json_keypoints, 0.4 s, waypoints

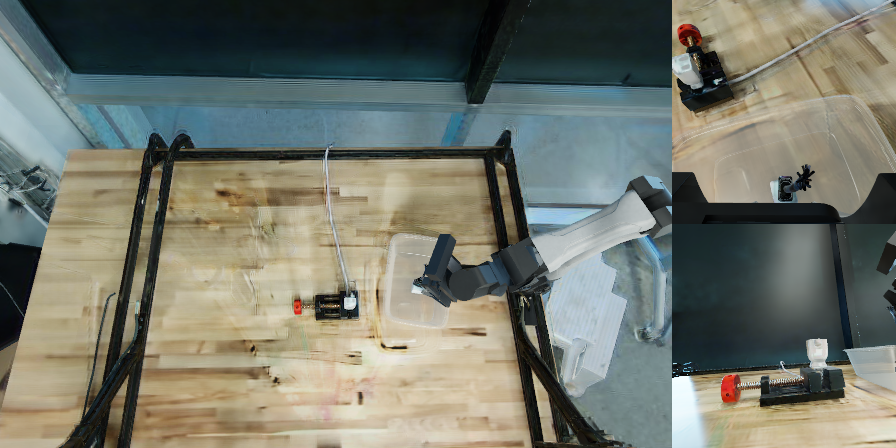R 232 13 65, 64 -30 -70, -42 -91 1, 46. Camera 466 306 1064, -2 -41 -91, -100 1 2
{"arm": {"points": [154.9, 49.4, 149.1, 245.9, 42.8, 64.5, 218.4, -17.0, 65.2]}}

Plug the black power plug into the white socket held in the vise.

{"arm": {"points": [164.4, 45.2, 141.8, 254.0, 35.3, 57.3, 229.6, -17.8, 57.9]}}
